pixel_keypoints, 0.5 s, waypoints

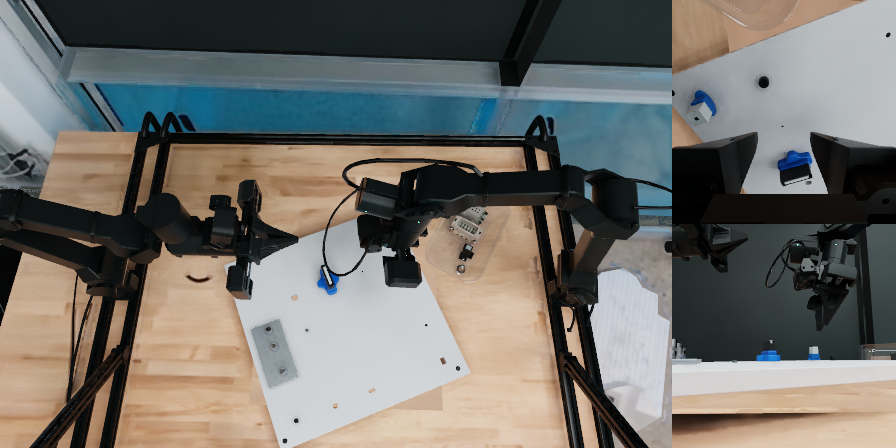R 101 60 965, -21 49 85, 4 87 -49, 49. Camera 1014, -1 -42 -91

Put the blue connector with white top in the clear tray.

R515525515485540506501600505
